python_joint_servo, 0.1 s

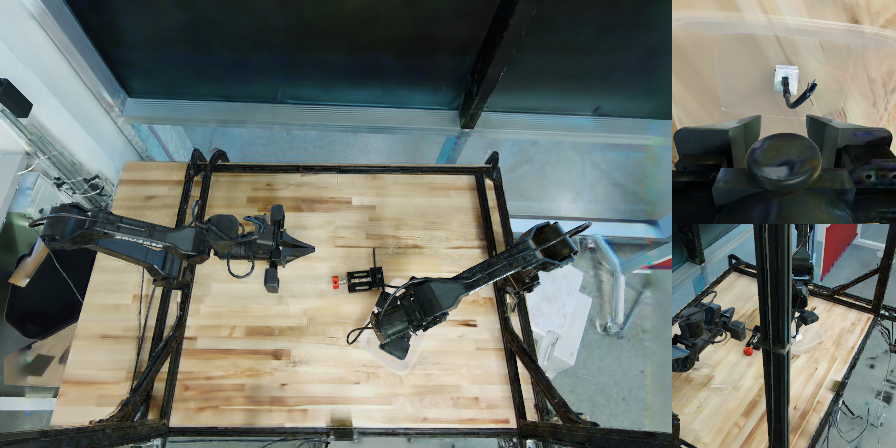R joints 23 104 78 -60 5 50, 324 123 87, 10 -5 -99, 45 89 0, 42. Camera 491 300 1041, -1 -42 -91, -100 -1 1
arm.servo_j([0.404, 1.813, 1.360, -1.046, 0.093, 0.865])
arm.gripper.move(0.042)

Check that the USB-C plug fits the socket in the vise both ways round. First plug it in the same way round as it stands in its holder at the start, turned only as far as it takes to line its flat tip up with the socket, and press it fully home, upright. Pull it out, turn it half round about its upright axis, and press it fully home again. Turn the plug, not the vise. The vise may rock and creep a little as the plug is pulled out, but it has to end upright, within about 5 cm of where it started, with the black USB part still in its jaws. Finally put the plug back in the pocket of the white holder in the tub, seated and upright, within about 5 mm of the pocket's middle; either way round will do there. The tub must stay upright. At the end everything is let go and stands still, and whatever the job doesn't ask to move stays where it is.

arm.servo_j([0.399, 1.830, 1.364, -1.053, 0.082, 0.860])
arm.gripper.move(0.041)
